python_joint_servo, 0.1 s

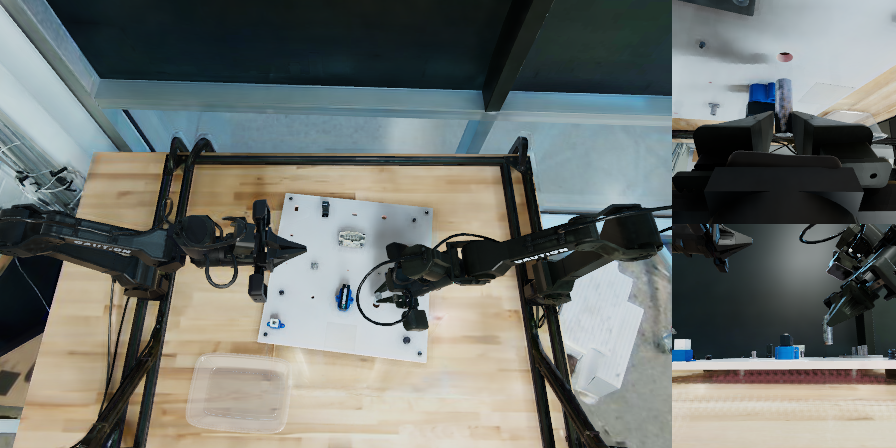R joints 2 84 40 0 -6 -5, 379 28 95, 71 12 -70, -16 99 0, 16. Camera 467 283 1053, 1 -41 -91, -100 0 -1
arm.servo_j([0.030, 1.475, 0.693, 0.000, -0.096, -0.093])
arm.gripper.move(0.016)

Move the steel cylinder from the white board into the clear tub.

arm.servo_j([0.045, 1.476, 0.728, -0.028, -0.088, -0.079])
arm.gripper.move(0.000)
